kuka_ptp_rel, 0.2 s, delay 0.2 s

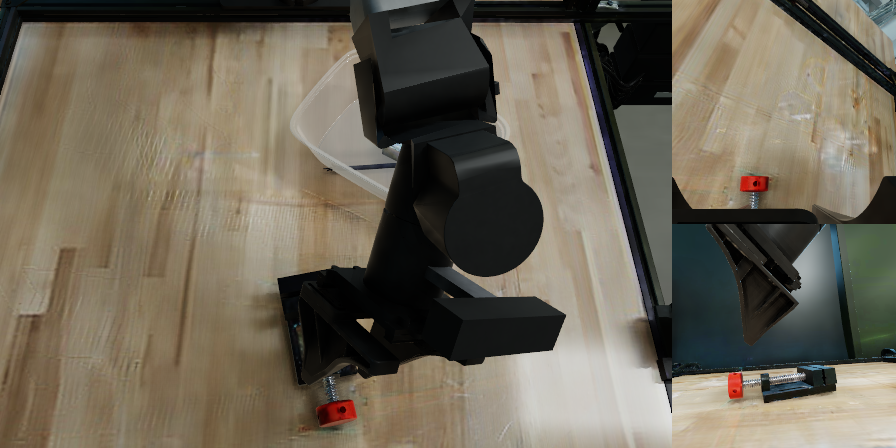R joints 15 118 86 -15 25 -20, 509 48 97, 71 -25 -66, 20 -83 53, 52. Camera 628 43 584, -45 0 -89, 0 100 0

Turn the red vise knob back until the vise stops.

PTP_REL {A1 -0.02, A2 -0.13, A3 -0.38, A4 0.42, A5 0.08, A6 -0.11}
GRIP(53.1)
